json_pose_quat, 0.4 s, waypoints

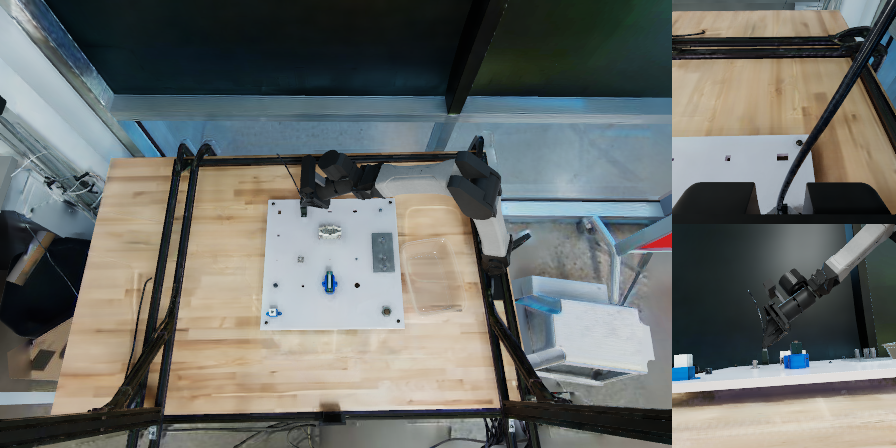R 527 -169 86, 84 -3 -54, -3 -100 1, 6. Camera 439 317 1078, 0 -39 -92, -100 2 -1
{"arm": {"position": [0.527, -0.169, 0.086], "rotation": [0.010, 0.877, -0.012, 0.481], "gripper": 0.006}}

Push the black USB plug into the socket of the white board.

{"arm": {"position": [0.526, -0.170, 0.092], "rotation": [0.011, 0.876, -0.013, 0.481], "gripper": 0.030}}
